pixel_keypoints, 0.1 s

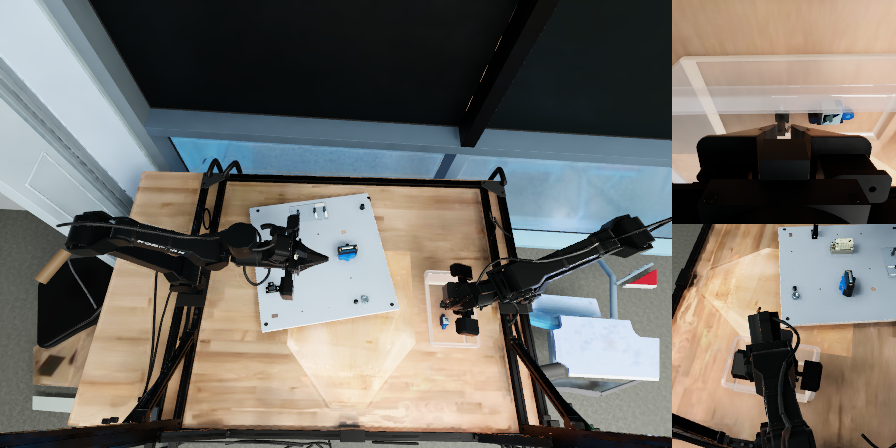R 306 224 1043, -47 37 80, -4 90 -44, 11. Camera 1057, 3 -44 -90

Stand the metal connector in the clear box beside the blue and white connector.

R641606504608615501609627506
